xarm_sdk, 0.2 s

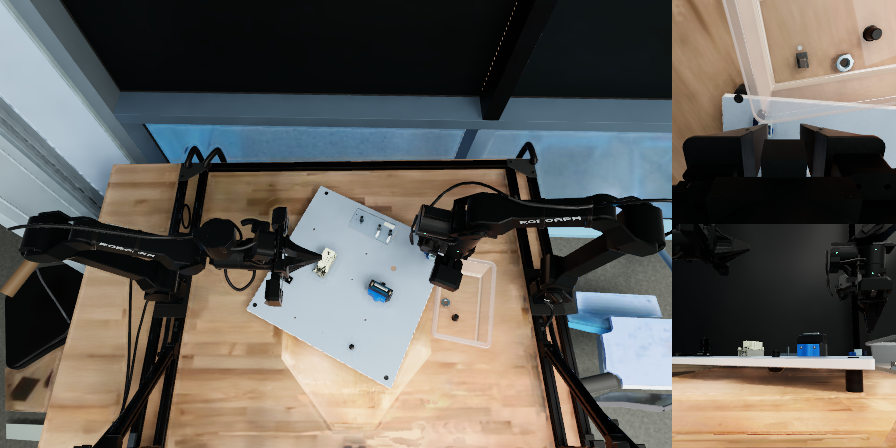R 247 -53 99, 7 -3 -100, 36 93 0, 27. Camera 480 311 1054, 2 -43 -90, -100 -1 -2
arm.set_servo_cartesian([247.3, -52.7, 98.8, 180.0, 4.3, 159.1])
arm.set_gripper_position(284)

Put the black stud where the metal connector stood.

arm.set_servo_cartesian([234.1, -23.1, 89.6, 180.0, 7.0, 161.6])
arm.set_gripper_position(274)
